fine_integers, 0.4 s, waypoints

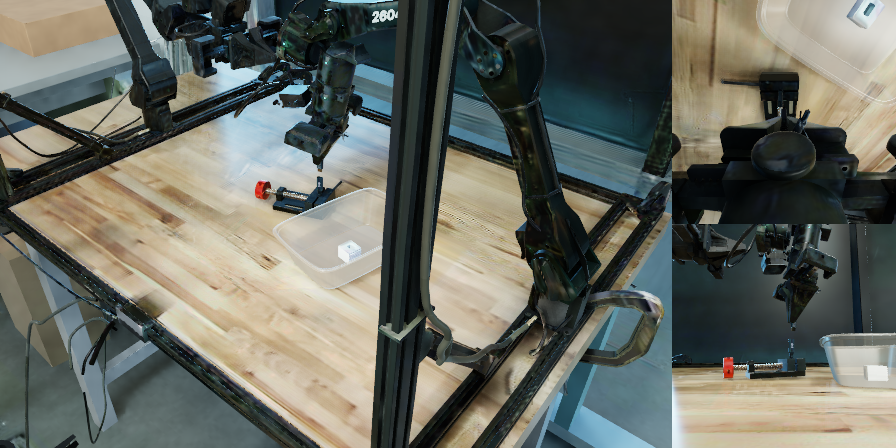R 434 7 115, 19 7 -98, -31 95 1, 6. Camera -154 655 601, 53 -62 -58, -76 -65 0
43382,673,11503,-4669,29067,544,592

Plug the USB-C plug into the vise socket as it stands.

33531,5903,10923,-192,29677,195,0
